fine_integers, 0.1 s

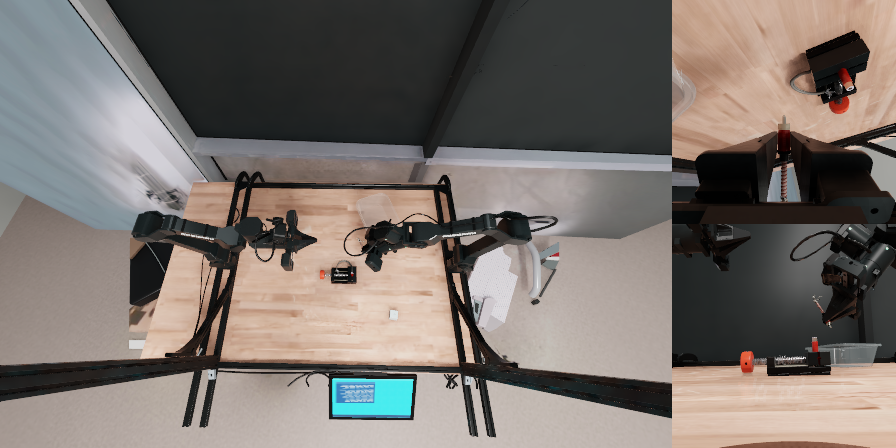R 370 -25 110, 67 -5 -74, 30 93 21, 11. Camera 460 315 1058, 2 -42 -91, -100 -3 -1
36964,-2502,11034,4742,23655,1157,1056

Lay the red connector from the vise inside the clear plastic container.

35840,-4697,10979,6660,24569,1273,0
